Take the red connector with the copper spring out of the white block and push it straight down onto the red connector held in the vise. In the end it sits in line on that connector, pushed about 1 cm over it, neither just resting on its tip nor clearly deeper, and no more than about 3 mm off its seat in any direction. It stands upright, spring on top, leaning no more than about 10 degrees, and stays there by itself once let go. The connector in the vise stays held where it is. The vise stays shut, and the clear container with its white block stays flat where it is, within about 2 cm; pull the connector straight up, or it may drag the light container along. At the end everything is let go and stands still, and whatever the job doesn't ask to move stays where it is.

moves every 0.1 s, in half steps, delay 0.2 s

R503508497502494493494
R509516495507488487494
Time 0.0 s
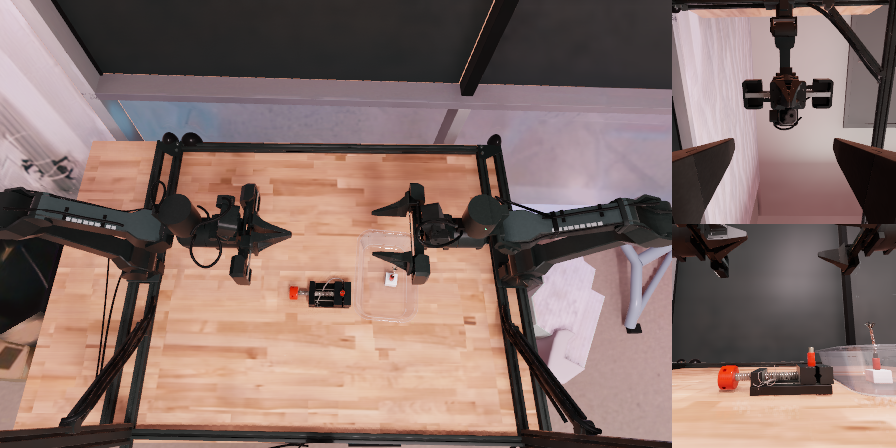C566 R523687330400509502498498400080

R517528492511480478491
R520538489514474473494
R524548488516470469491
R527554486516468466494
R529558485518468465491
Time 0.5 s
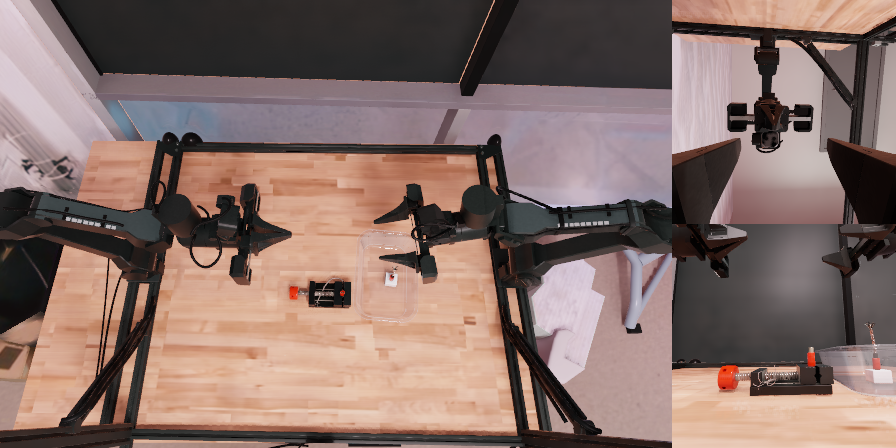C566 R527695328405528486516504401067

R528560487518468465493
R527560489519468464490
R524558488518468465494
R522560490518468465491
R521562491517468463494
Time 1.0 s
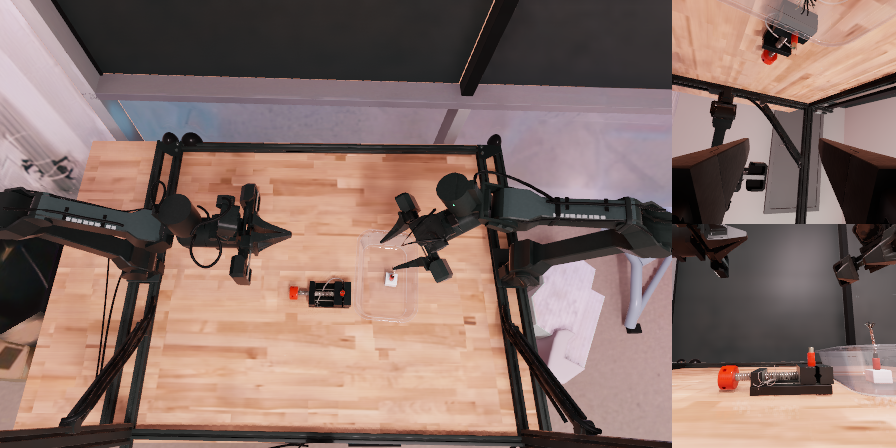C566 R534709325425558468545509411053

R516556495517466463491
R515550496517466463493
R509538498514472470500
R506530498512478477500
R502520499509486485500
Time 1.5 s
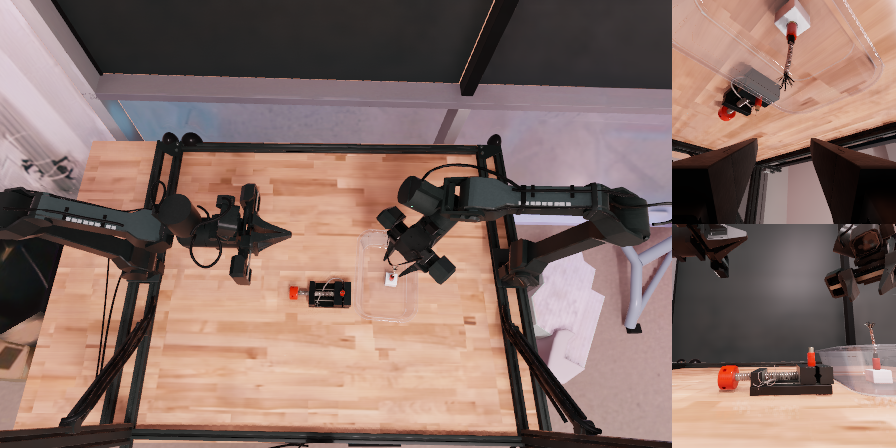C566 R539722323457582461570503429042

R500512500505490491500
R500506500503496495500
hold
hold
hold
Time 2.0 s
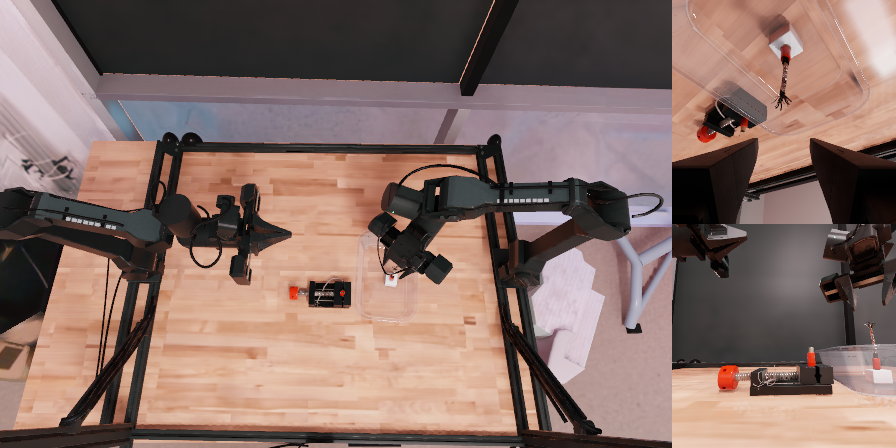C566 R539725323466586462575500434042

hold
R501512502
R501522502
R503540503
R503552503
R503562500
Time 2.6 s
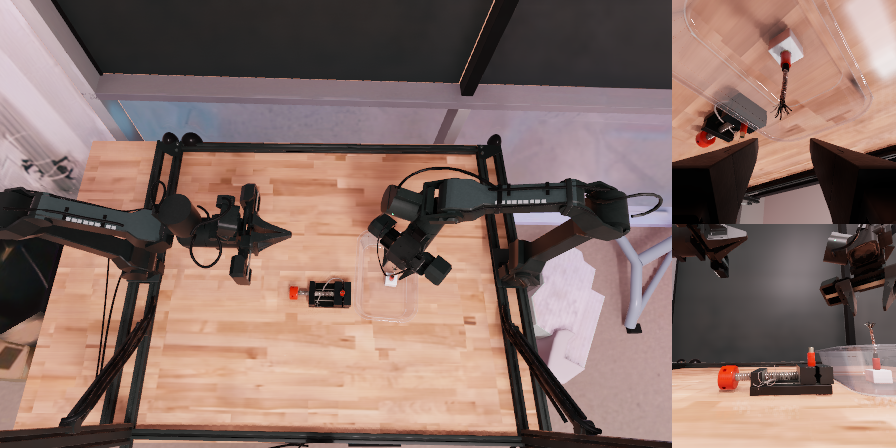C566 R539729323466586462575500433042

R502564499
R502558499500500500487
R501548502500500500487
R500532500500500500485
R502522499500500500492
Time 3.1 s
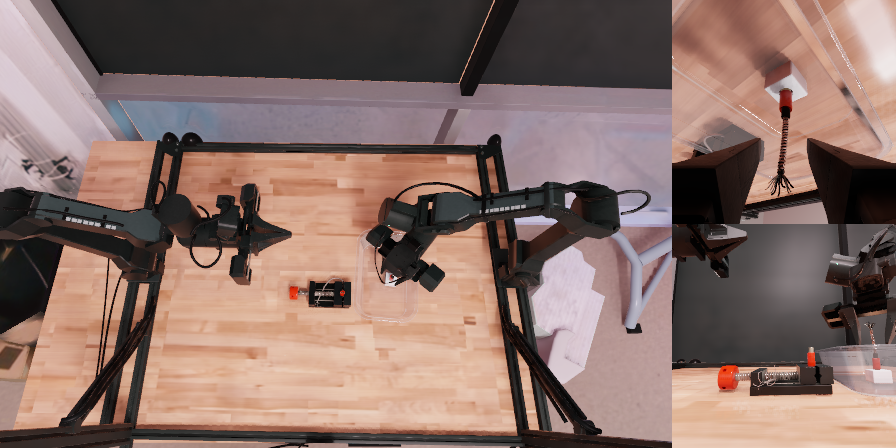C566 R539743324466586462575500433030

R500508500
hold
hold
hold
R503506500
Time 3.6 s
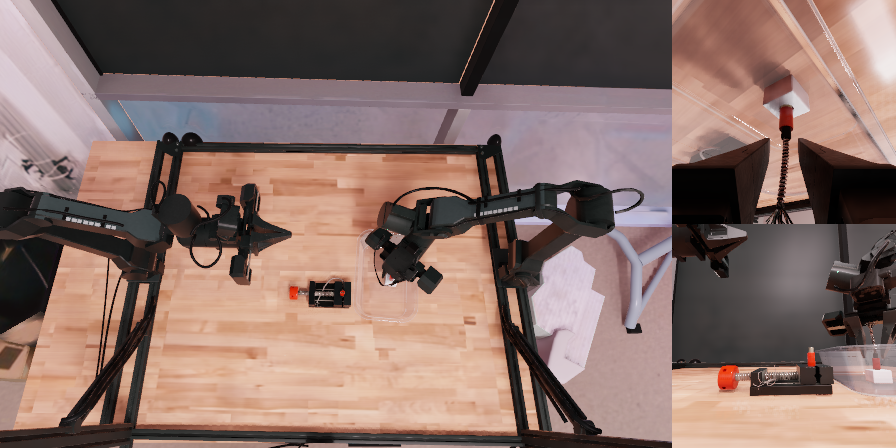C566 R539746324466586462575500433023

R504508502
R506510501
R505510503
R504510505
R504508505
R504508505
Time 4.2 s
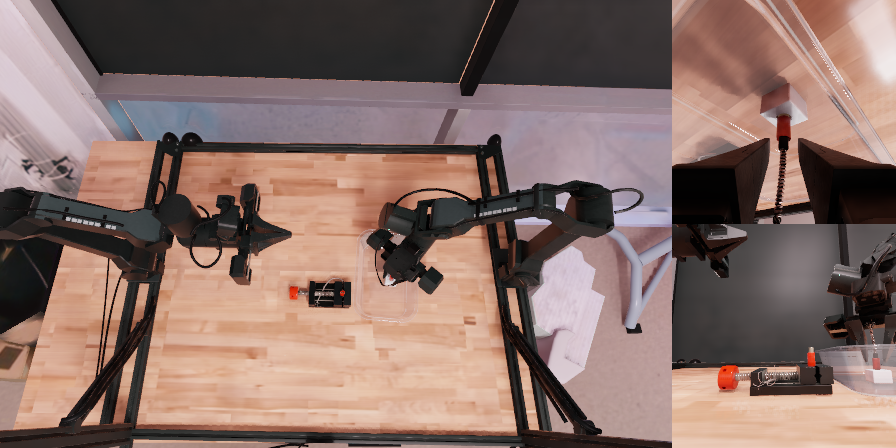C566 R541748325466586463574500433023

R504510505
R507512505
R507510505
R505510503
R505510503
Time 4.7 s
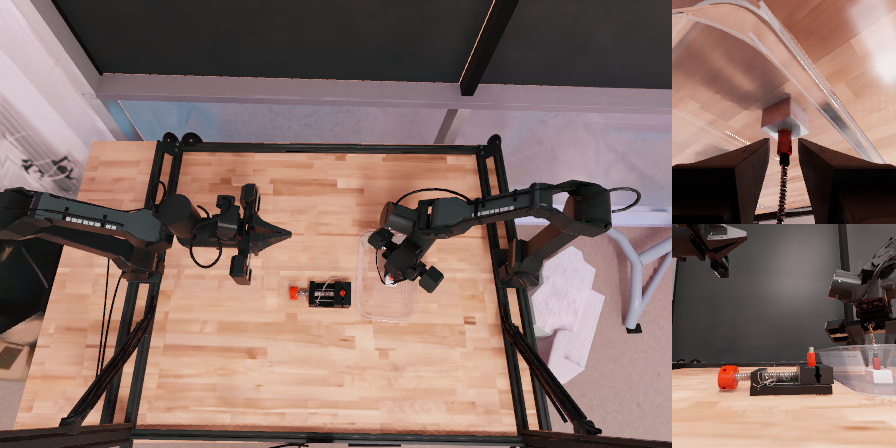C566 R542750326466586463574500433023

R505510503
R500500500
R500500500
hold
R503504500
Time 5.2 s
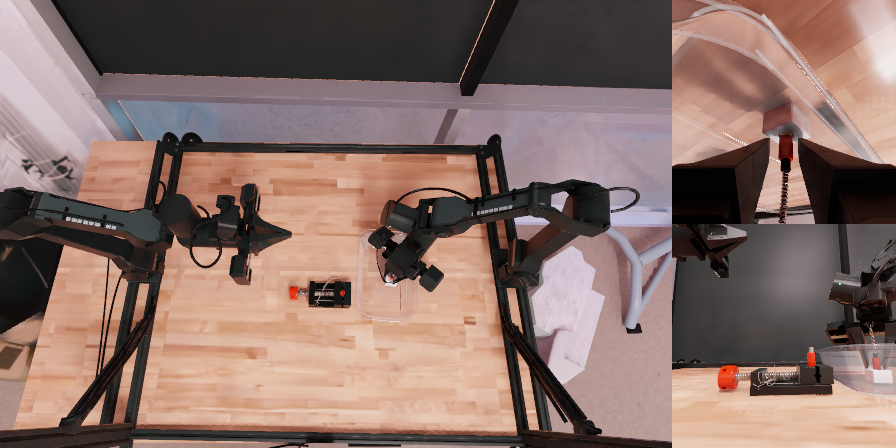C566 R541750326466586462575501433022

R503502500498500501478
R503502500498500501478
R501502502500500500489
R500502500502500499490
R500502500502500499490
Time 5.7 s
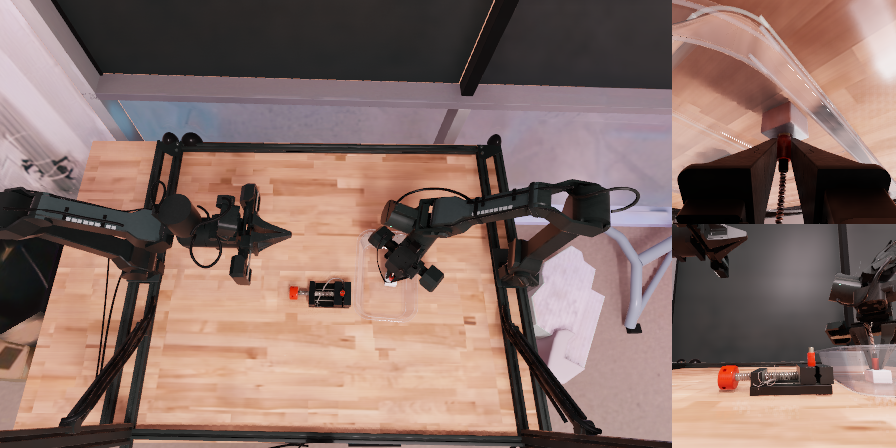C566 R542750326465585461574500433010

R501502502500500500490
R501500502
hold
hold
hold
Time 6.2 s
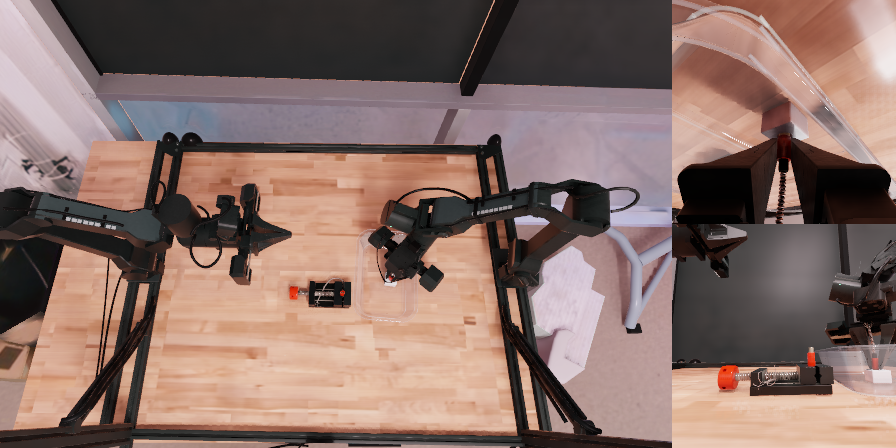C566 R541750326465585461574500433010

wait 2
R500496500
R499492498
R499482498
R499470498
R499456498
R499446498
R489430496
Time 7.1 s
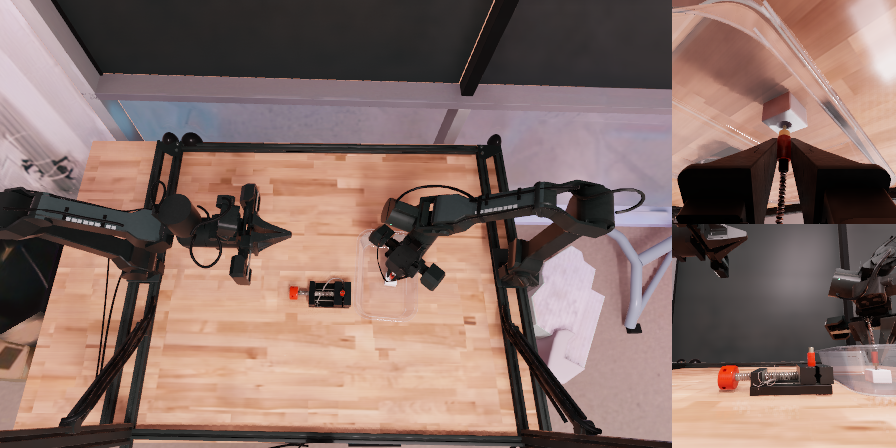C566 R542745326466586462575500433010

R484422493498496501491
R452430482500494503490
R425444471500494503490
R404470464498492504491
R399490464497494503490
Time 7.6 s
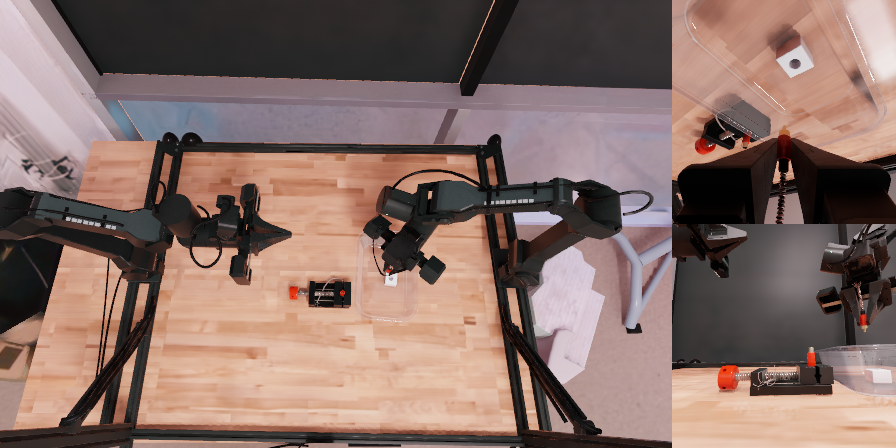C566 R532730323466586461577501436010

R411508466497492503491
R425514471497492503490
R453522484498494501491
R474526490
R491522495
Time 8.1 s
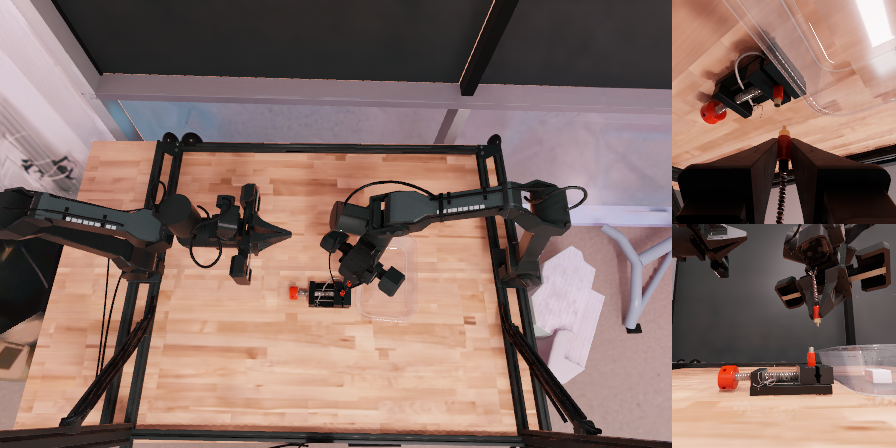C566 R513732316468585458580501440010

R496514498
R499506498
hold
hold
hold
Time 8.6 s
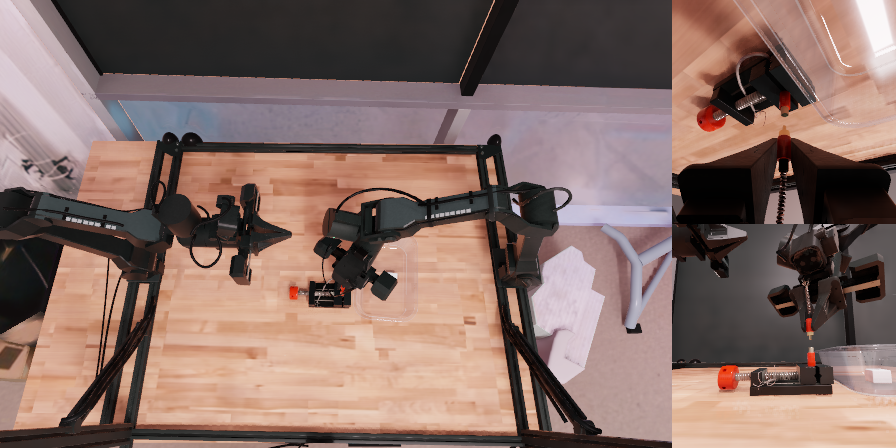C566 R512736315468585457581501441010

R500500497
R500506497
R500506497
R500506497
R500508500
R503508503
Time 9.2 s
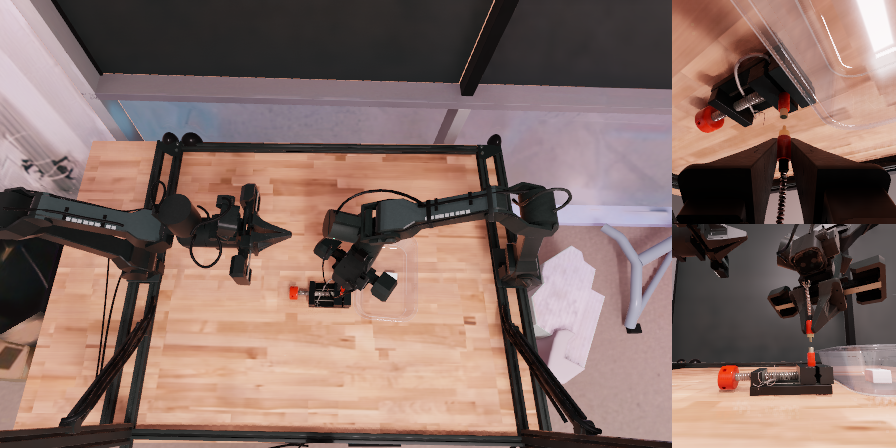C566 R512737315468585457581501441010

R504510505
R503510503
R500510500
R502510499
R502512499
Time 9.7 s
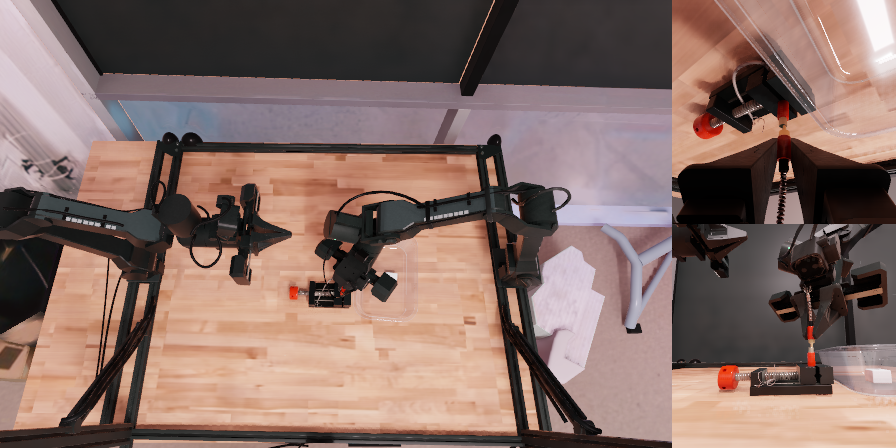C566 R512739315467584457580501441010

R502512499
R502512499
R502512499
R502510499
R502506499
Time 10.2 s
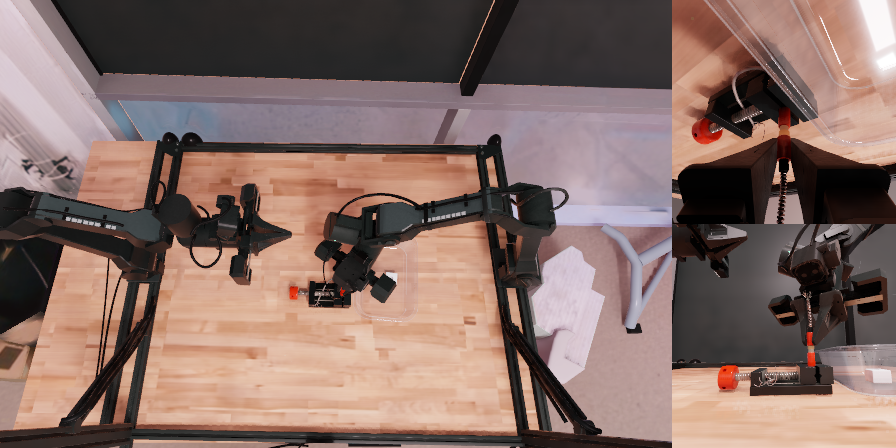C566 R512742315467584457580501441010

hold
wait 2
R502502499498498501514
R501502502498498501512
R501502502499500498510
hold
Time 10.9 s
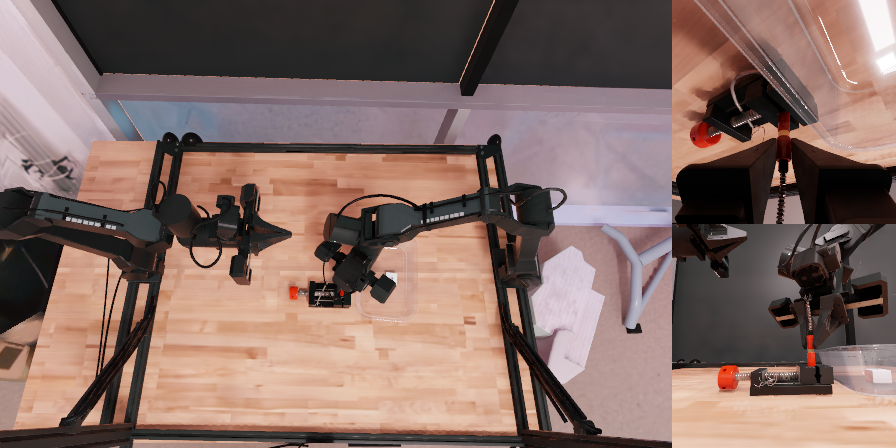C566 R512743315468584457581501441020

hold
hold
R504488505
R509480511
R516460520500500500506
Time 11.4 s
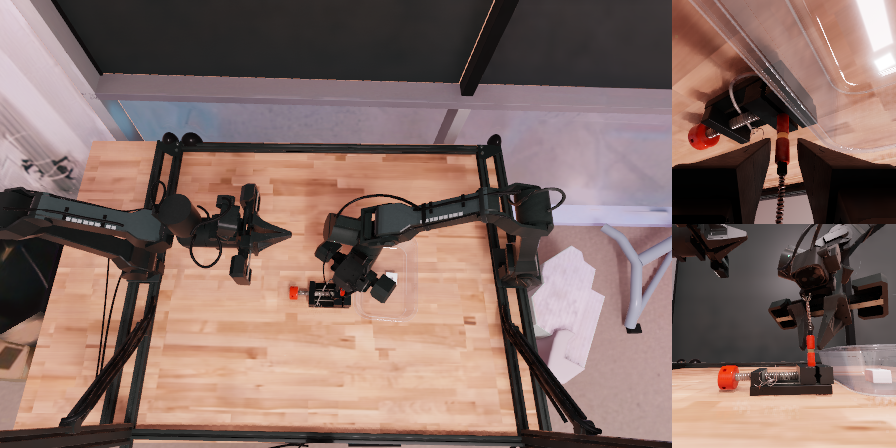C566 R512742315468584456581500441021

R520446528501500502506
R527430537500500500508
R531422542500500500505
R528432534
R520448525
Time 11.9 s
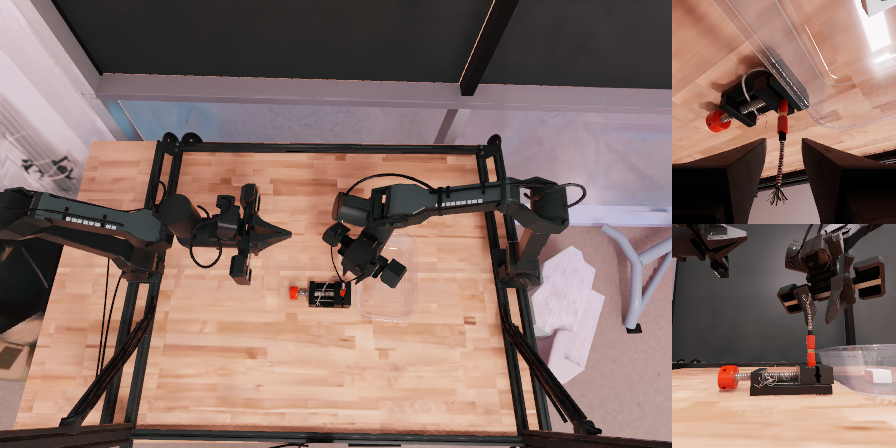C566 R518728323468584456581500441031

R510474512
R503490503
hold
hold
hold
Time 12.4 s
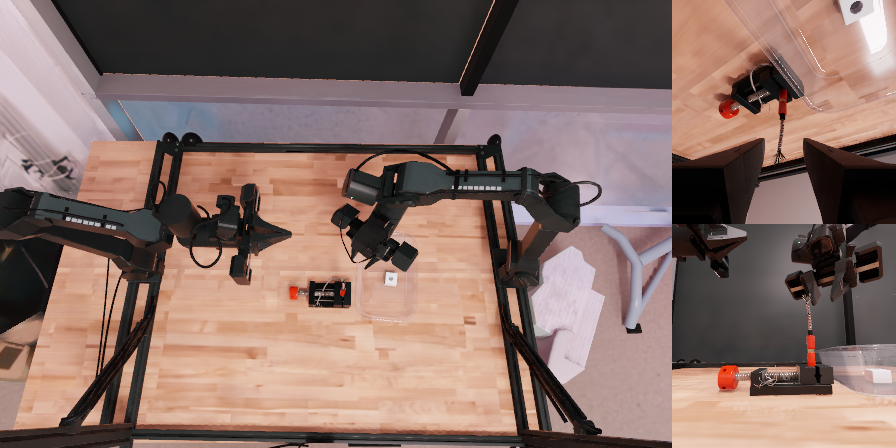C566 R520721326468584456581500441031

hold
hold
hold
hold
hold
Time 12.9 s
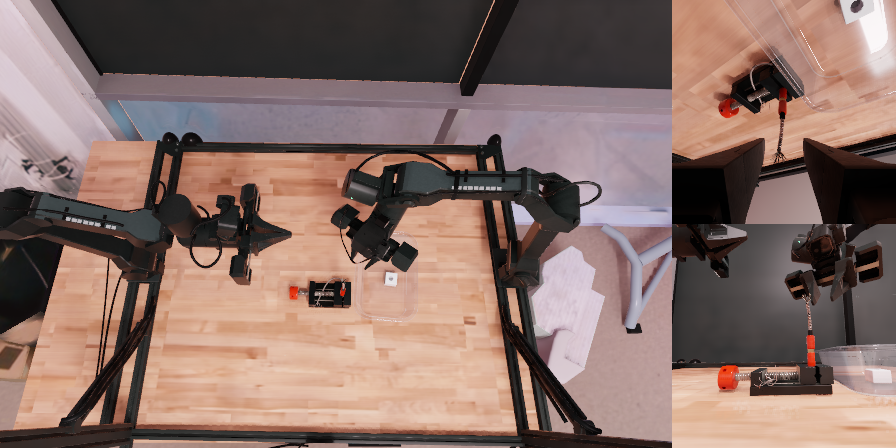C566 R520721326468584456581501441031

hold
hold
hold
hold
hold
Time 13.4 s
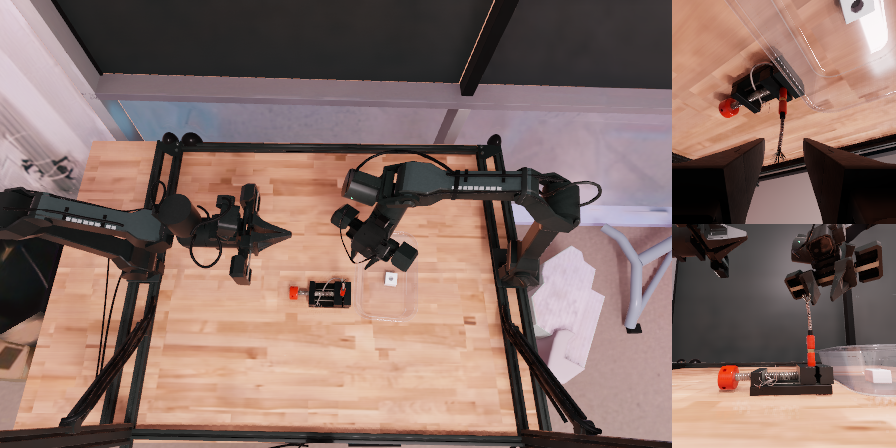C566 R520721326468584456581501441031

done
